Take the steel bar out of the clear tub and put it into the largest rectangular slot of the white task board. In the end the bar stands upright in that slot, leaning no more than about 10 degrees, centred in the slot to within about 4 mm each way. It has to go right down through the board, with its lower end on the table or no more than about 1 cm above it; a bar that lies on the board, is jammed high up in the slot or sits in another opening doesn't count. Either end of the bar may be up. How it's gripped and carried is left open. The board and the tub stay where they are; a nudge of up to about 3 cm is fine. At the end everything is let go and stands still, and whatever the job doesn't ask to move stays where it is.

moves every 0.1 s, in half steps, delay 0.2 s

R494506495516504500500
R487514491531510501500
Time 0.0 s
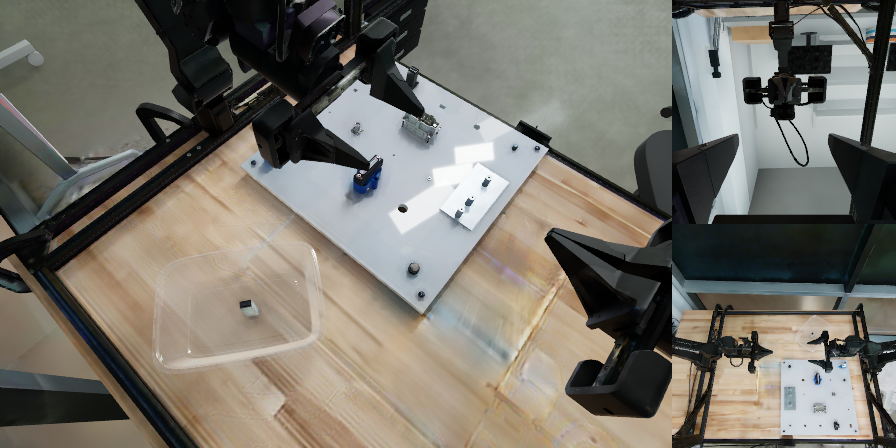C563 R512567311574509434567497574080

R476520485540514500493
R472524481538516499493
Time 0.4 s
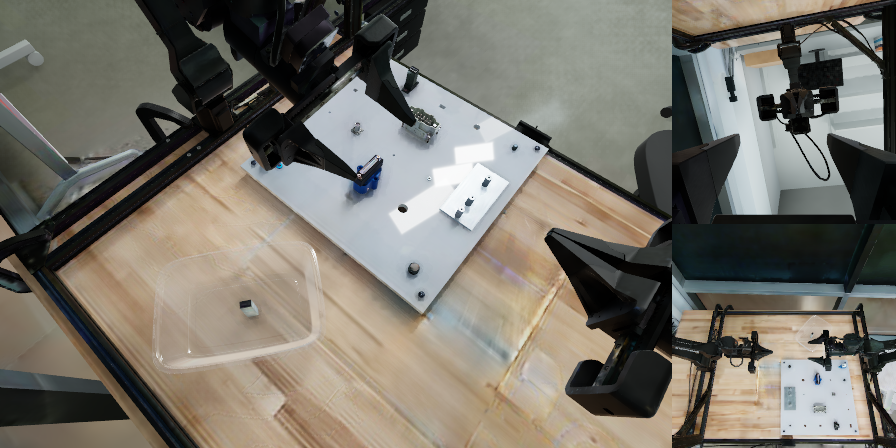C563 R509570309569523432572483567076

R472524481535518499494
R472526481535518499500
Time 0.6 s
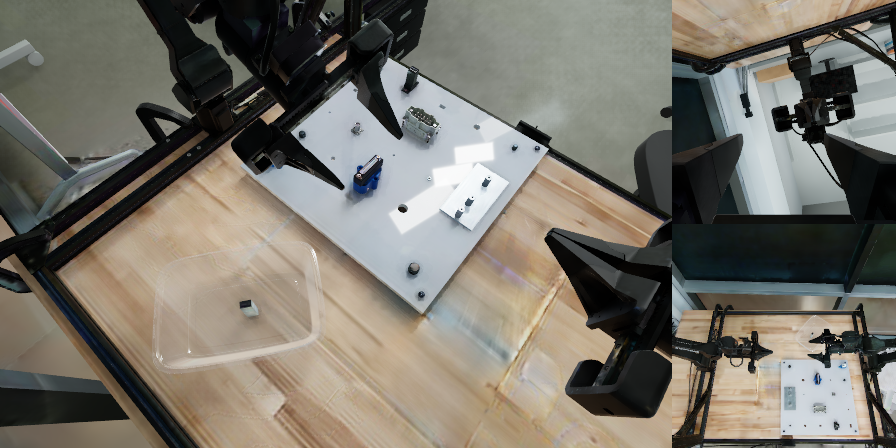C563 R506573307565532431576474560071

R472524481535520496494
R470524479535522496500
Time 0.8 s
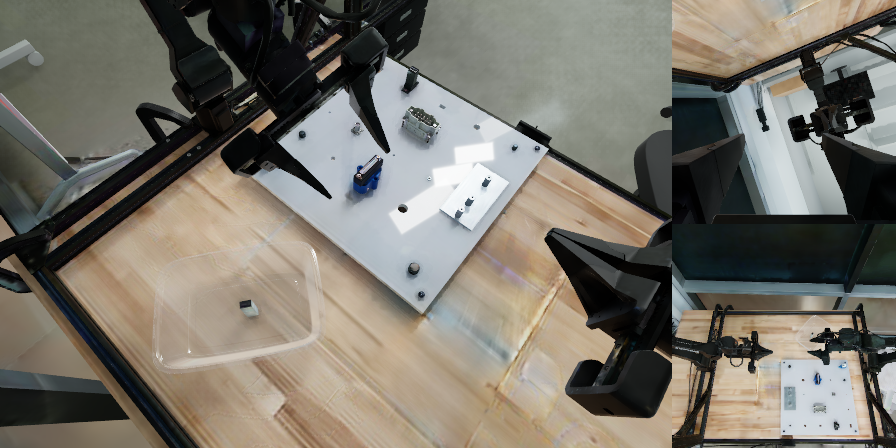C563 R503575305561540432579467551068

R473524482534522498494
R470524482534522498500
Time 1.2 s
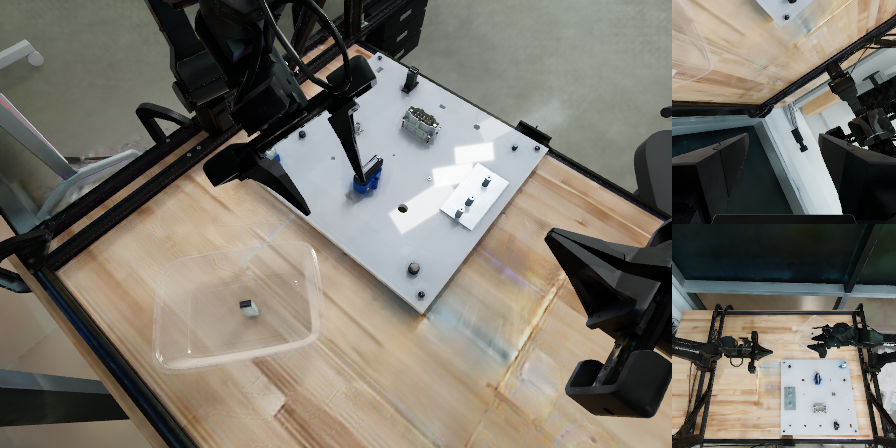C563 R497580301551555435585455529062

R473526482532526496494
R470526482531528498500
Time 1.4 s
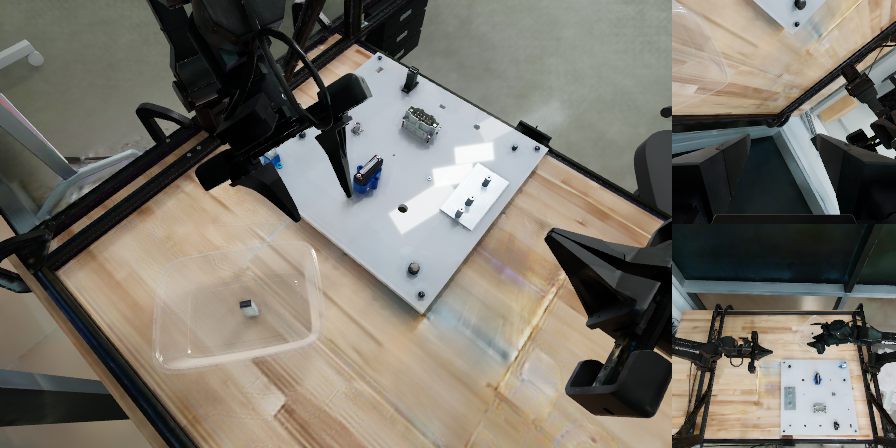C563 R494583300547562437586452516058

R470526482531528498494
R470526482530528497495
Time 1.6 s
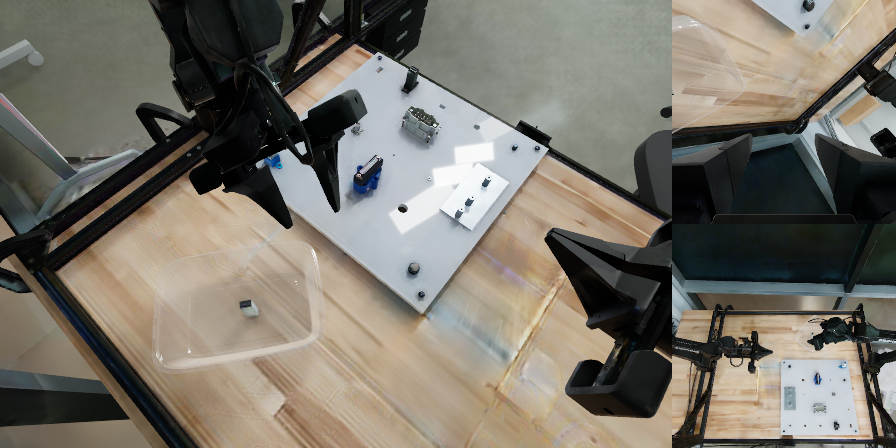C563 R491585298542569440587450503055

R470526482530528497494
R470526482530528497500
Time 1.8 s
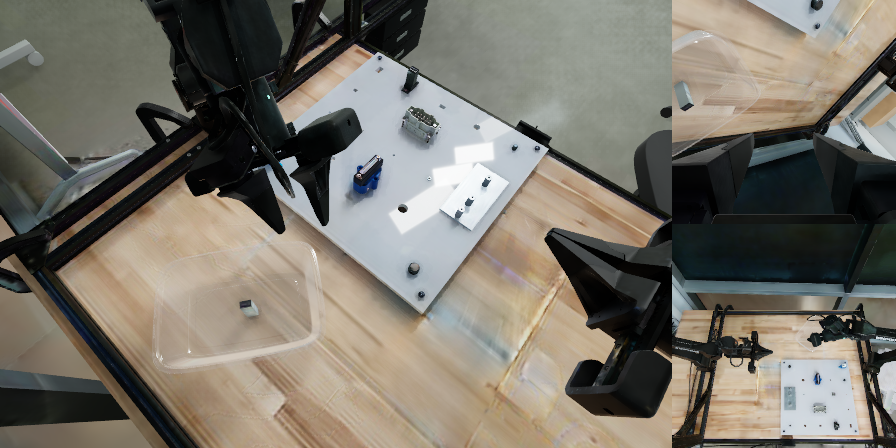C563 R488588296536575444586450489051

R472524483528528498494
R473526482528530498495
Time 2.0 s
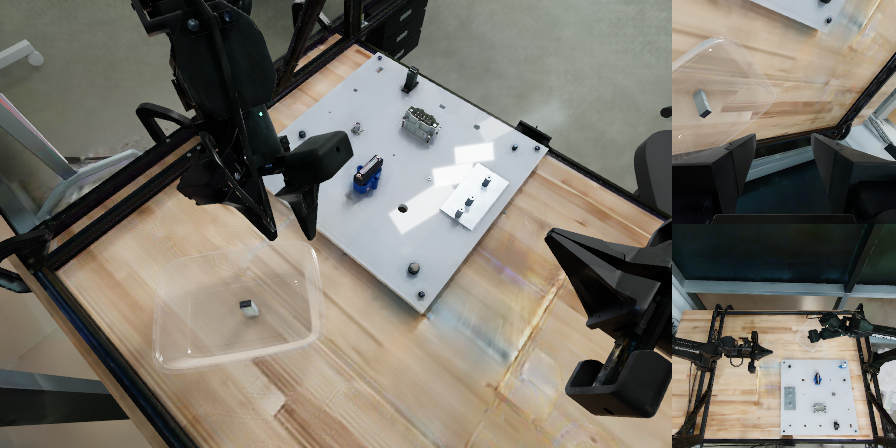C563 R485590295531580449583451475048

R472526483525532498494
R472526483525532498500
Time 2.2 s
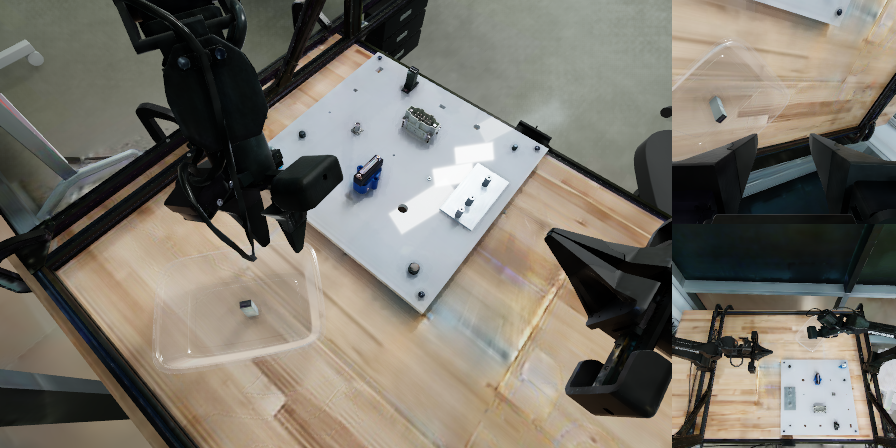C563 R482593293527584454580454462045

R472528483527532500494
R473528485527532500495
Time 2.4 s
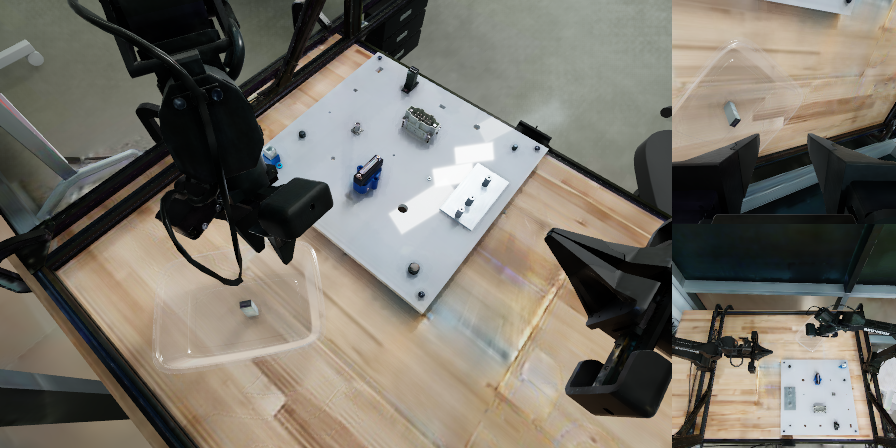C563 R480595292523588459575457449041

R472528486524532500494
R473528485524532500500
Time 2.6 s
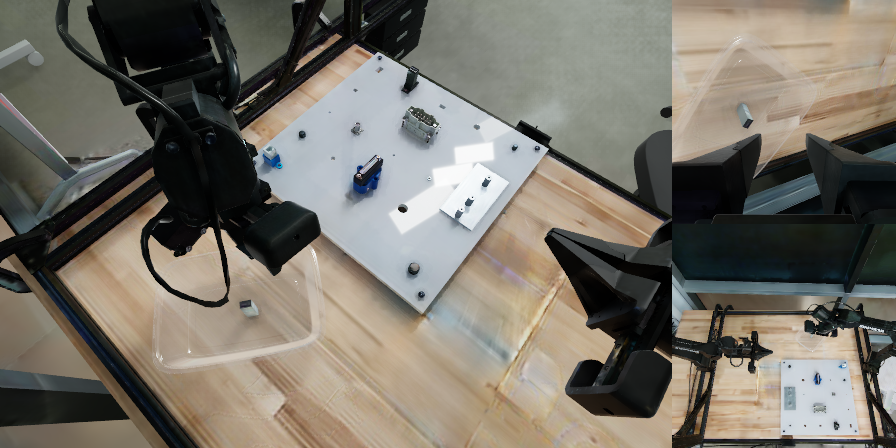C563 R477598290518592465569462438038

R475530486526532501500
R476530487524534503500
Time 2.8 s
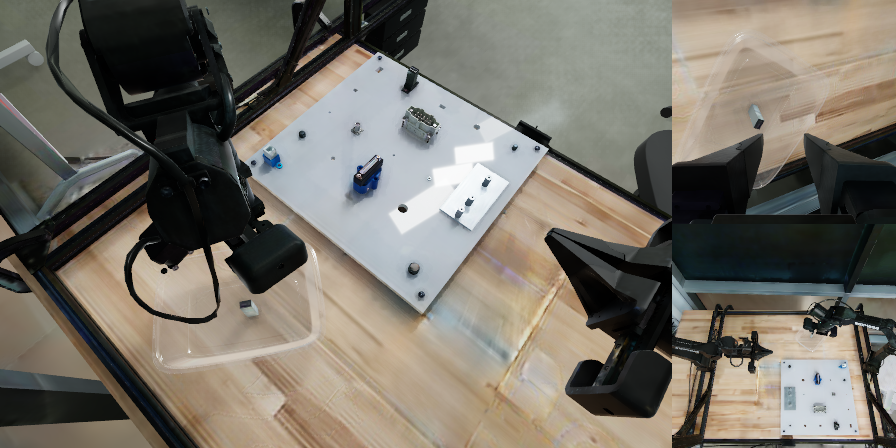C563 R474601289515595471561468427035

R478532489523534501500
R479532490520530501500
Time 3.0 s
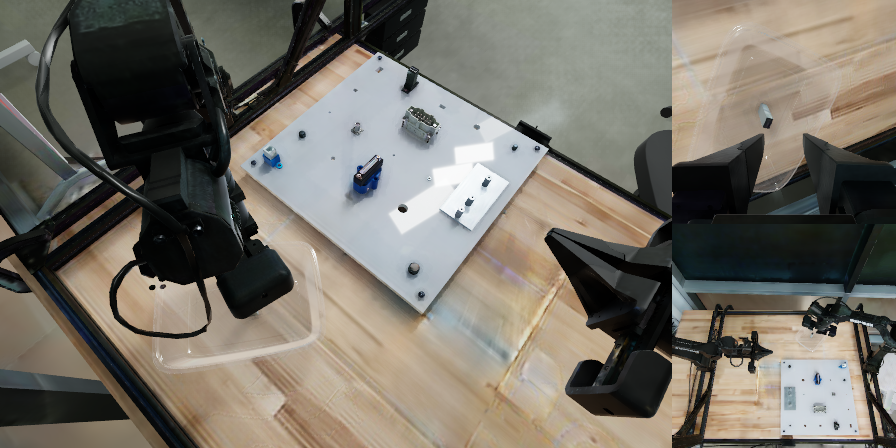C563 R472604288511597478552475418034

R487522494514520502500
R493516496511518502500
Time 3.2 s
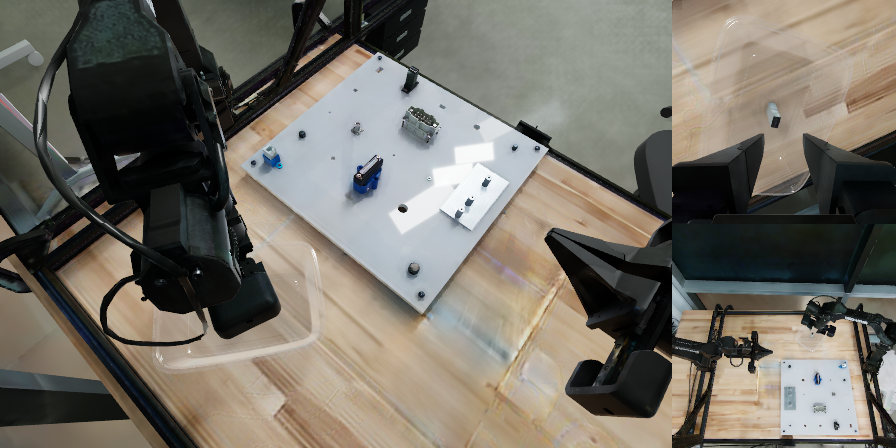C563 R470607287508598484542482411034

R493516496511518502500
R493518496511518502500
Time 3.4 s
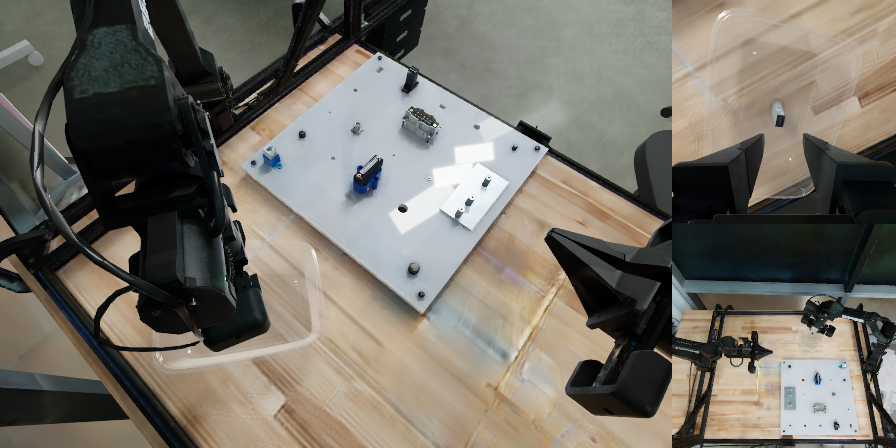C563 R468609286507599489536487408034

R494514498510514501500
R497512500510514501500
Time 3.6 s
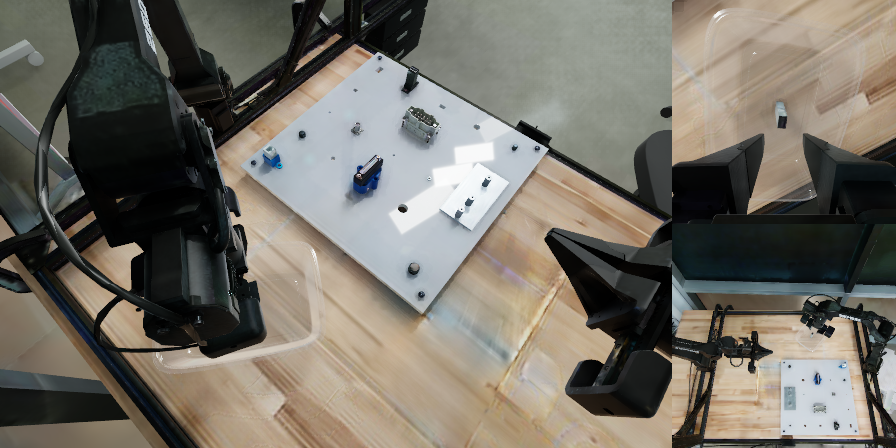C563 R468611286505600492530491405034

R498510499511516502500
R498512499511516502500
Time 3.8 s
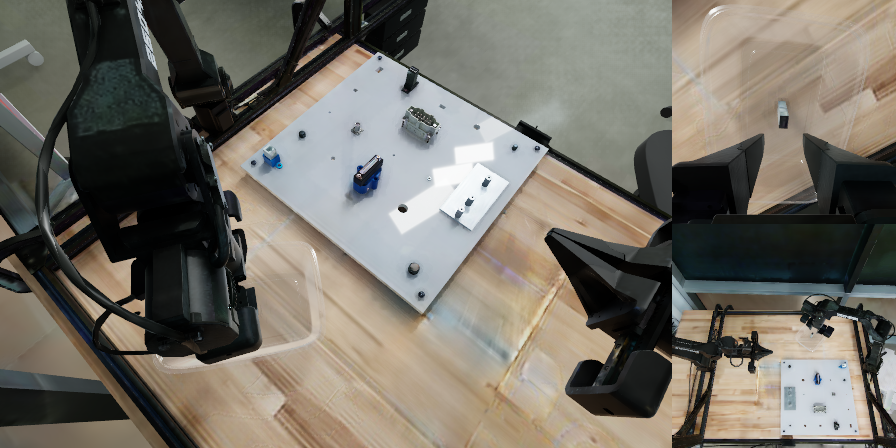C563 R467612286504600495526494404034

R498512499510516504500
R500508500507512501500
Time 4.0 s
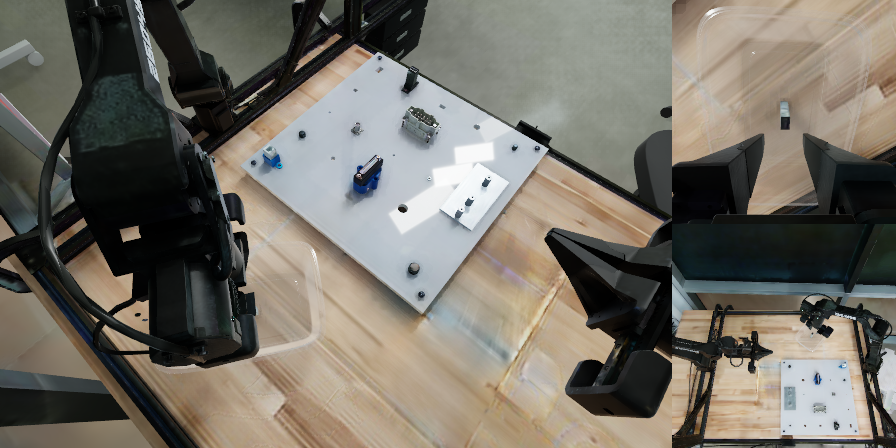C563 R467613286503600499521499402034

R498502499503506500500
hold
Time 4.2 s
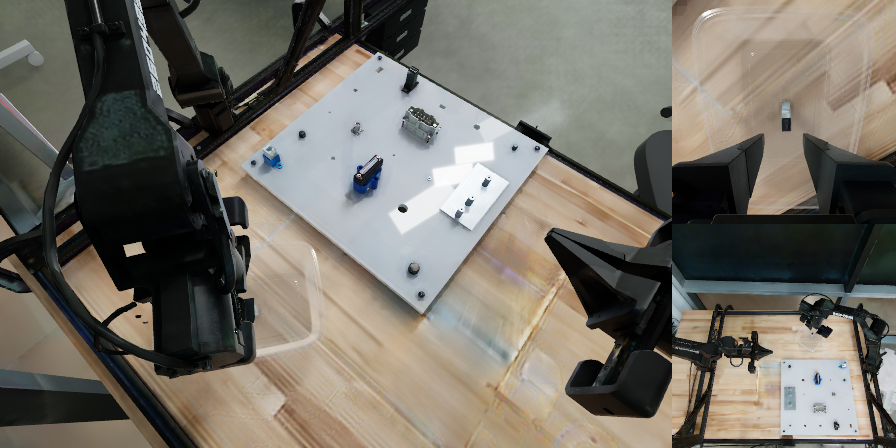C563 R467615286502600502515502401034

hold
hold
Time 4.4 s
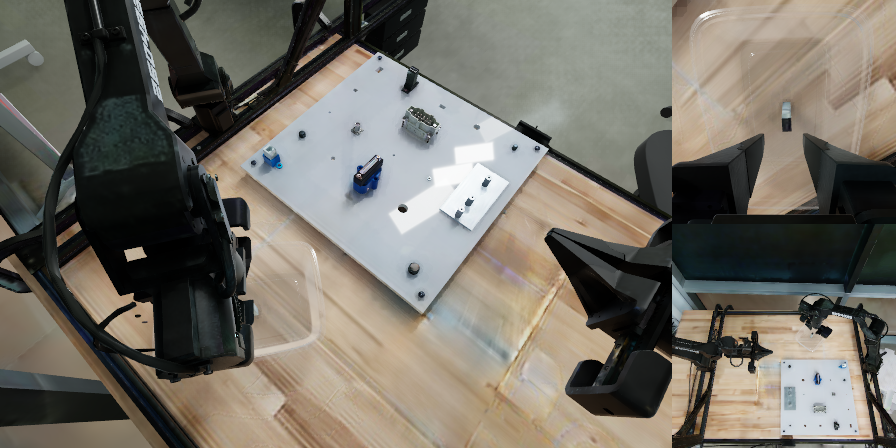C563 R467615285502600503514503401034

hold
R498516496500494500500
R494528492499492502500
R495534490500492500500
R497524495500494500500
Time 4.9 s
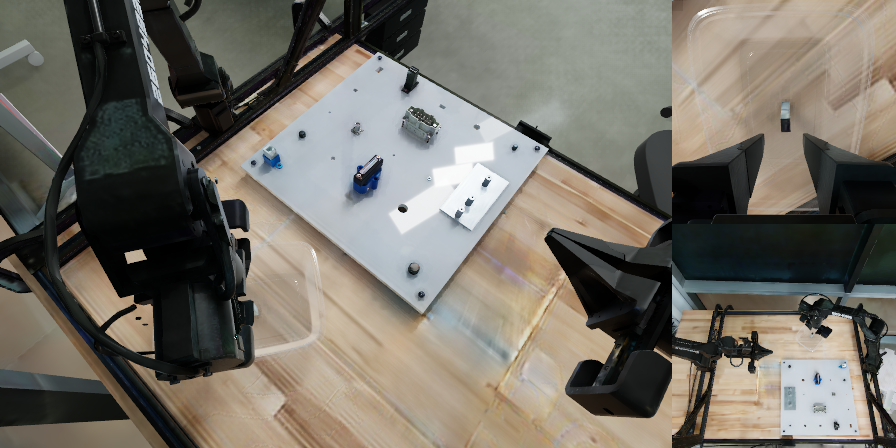C563 R467616285502600503516502401034

R497518497
R498516499
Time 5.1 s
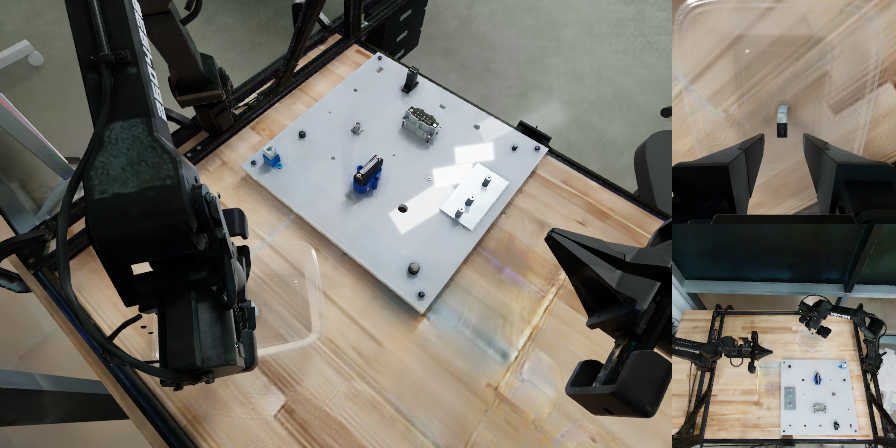C563 R466619284502600503518502402034

R500516500
R500514503
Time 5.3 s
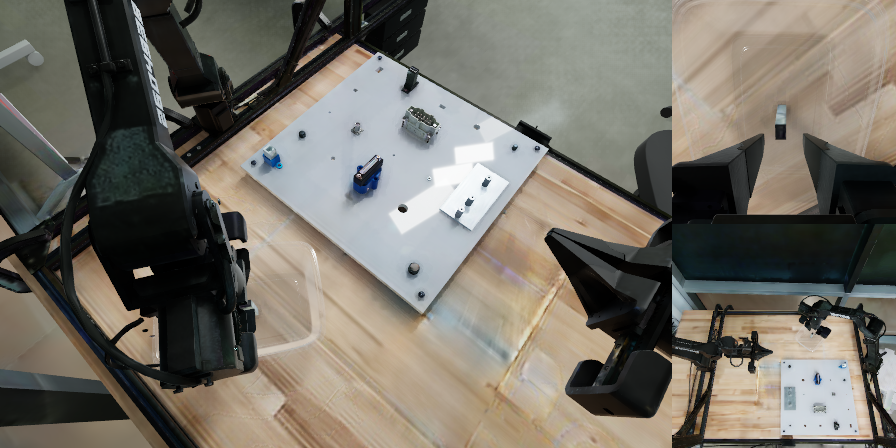C563 R466621284502600503519502402034

R500512500
R500512500500500500494
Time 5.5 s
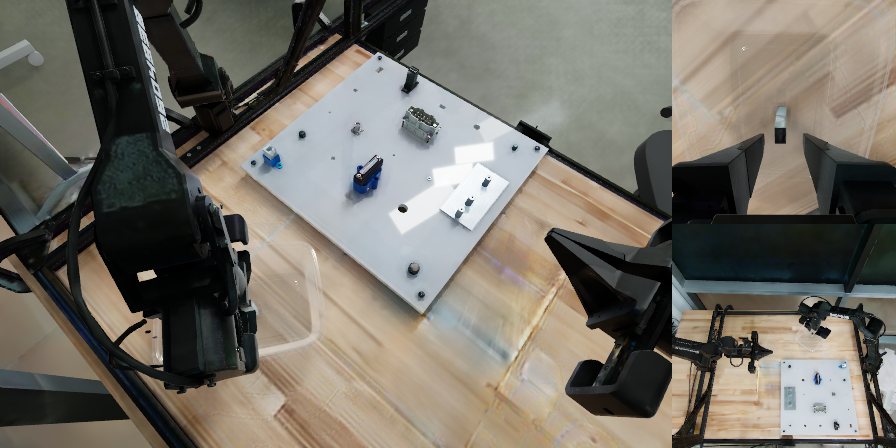C563 R466622284502600503519502402034

R500514500500500500494
R500510500
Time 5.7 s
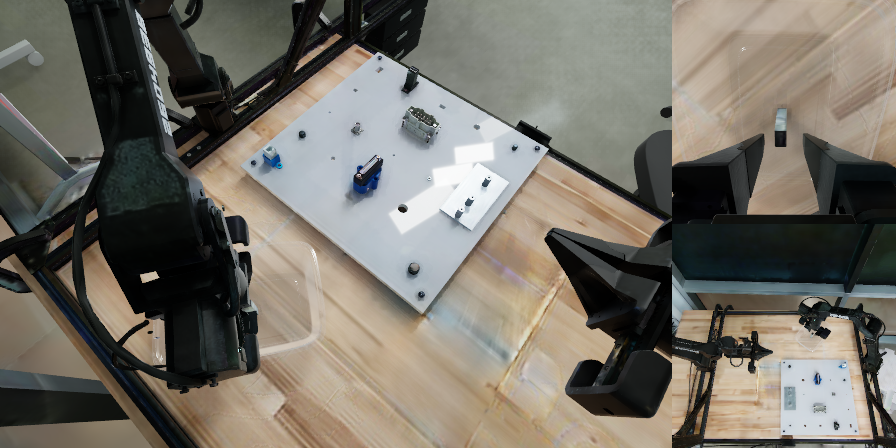C563 R466624284502600503519502402033

R500504500500500500471
R499502502502500501471
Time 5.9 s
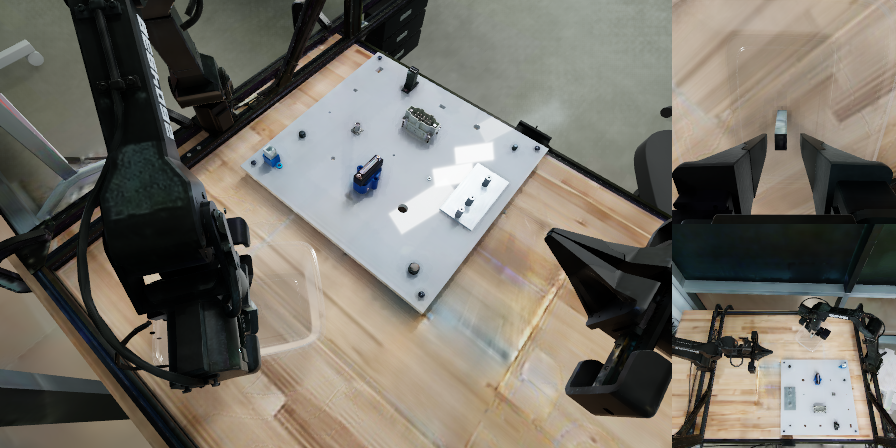C563 R466625284502600503519502402029

R500500500500500500483
R500500500500500500491
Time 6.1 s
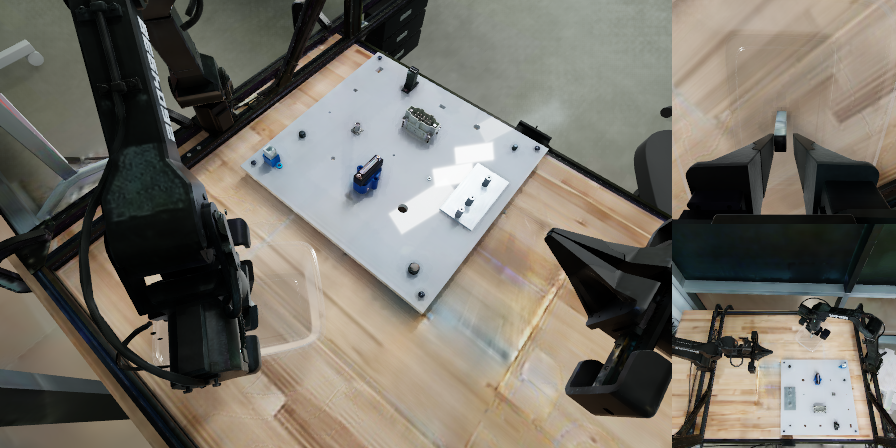C563 R466625284502600503519502402013

R500500500500500500491
R500500500500500500491
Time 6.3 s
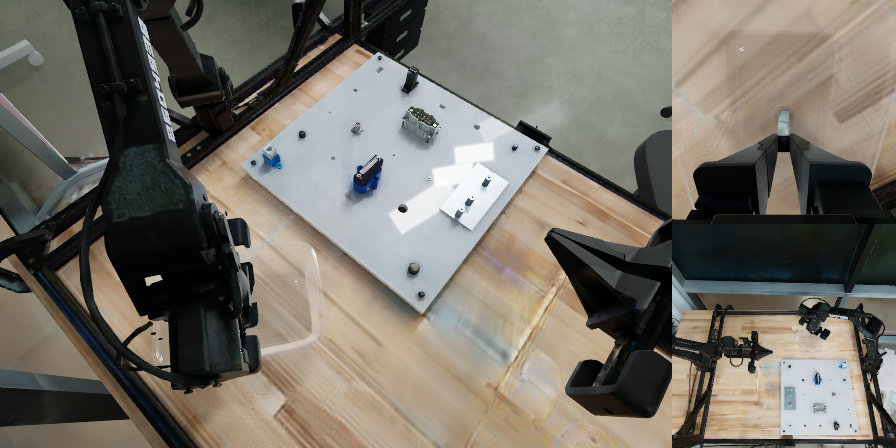C563 R466625284502600503519502402010

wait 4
R504468511
R508434521
R522418548
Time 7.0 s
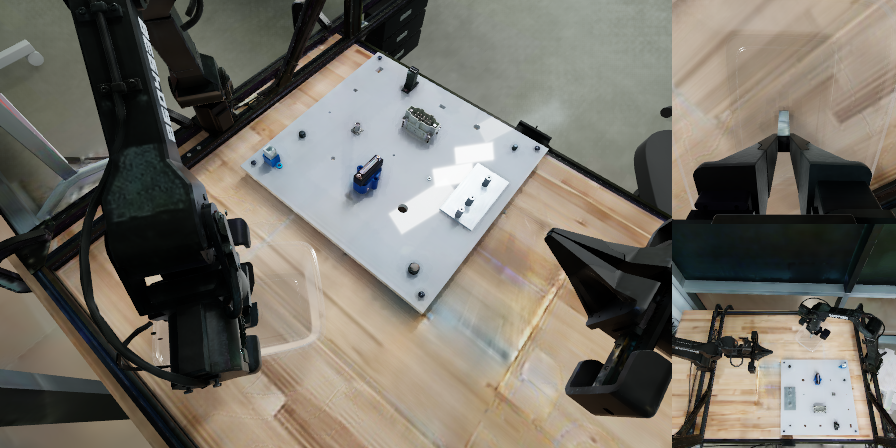C563 R466624284502600502520502402010

R530422572
R534448577503496500491
